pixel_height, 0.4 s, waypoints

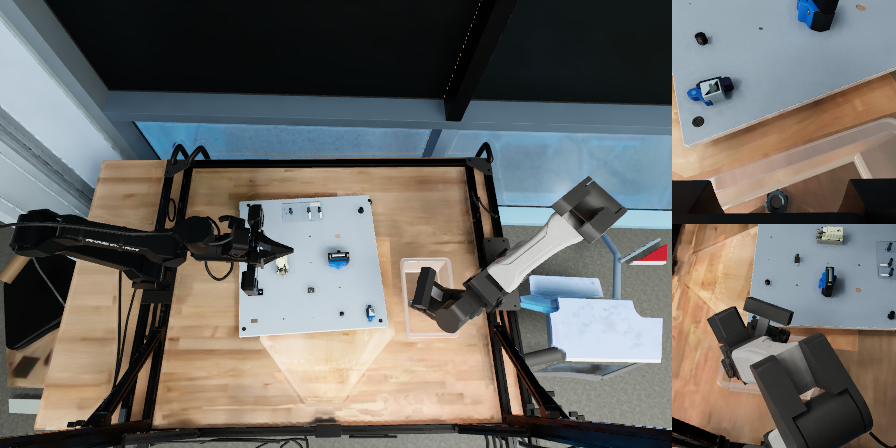R 229 1056 229, -65 72 24, 30 -5 95, 31. Camera 1078, 1 92 39, 100 -1 0

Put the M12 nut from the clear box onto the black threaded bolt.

R414304021497500504500
